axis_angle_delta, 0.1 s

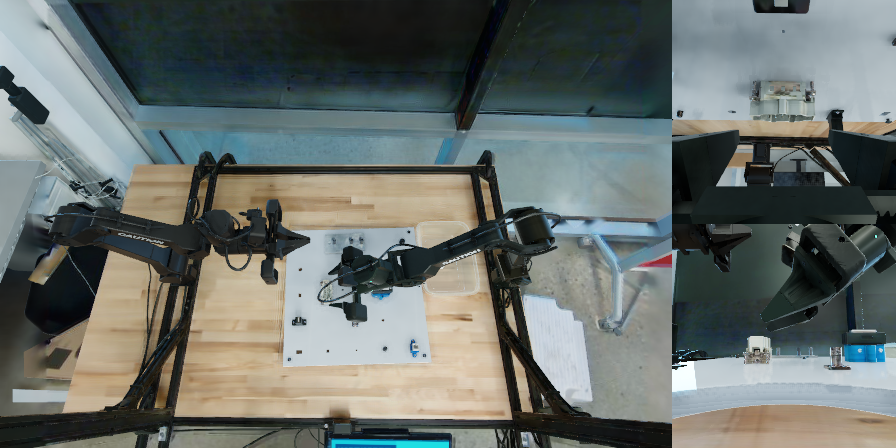R 484 57 87, 78 3 -62, -5 100 -1, 80. Camera 464 313 1027, 1 -43 -90, -100 -2 -1

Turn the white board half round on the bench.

position: 0.3 0.2 -0.5; rotation: 0.04 0.93 0.38 1.3
